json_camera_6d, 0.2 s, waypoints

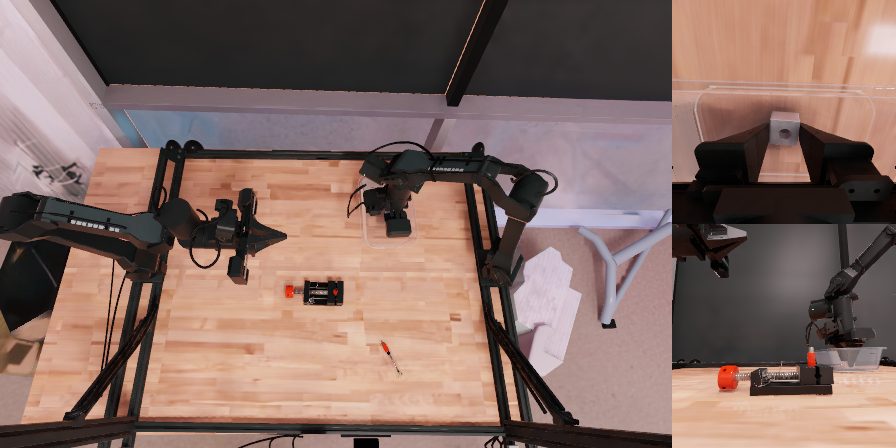R 154 -26 1107, -2 41 91, 6 91 -40, 30. Camera 1017, 5 -41 -91
{"arm": {"position": [0.154, -0.026, 1.107], "rotation": [0.998, -0.043, 0.045, 0.058, 0.913, -0.404], "gripper": 0.030}}

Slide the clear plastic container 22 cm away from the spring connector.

{"arm": {"position": [0.154, -0.024, 1.112], "rotation": [0.998, -0.045, 0.047, 0.060, 0.915, -0.398], "gripper": 0.010}}
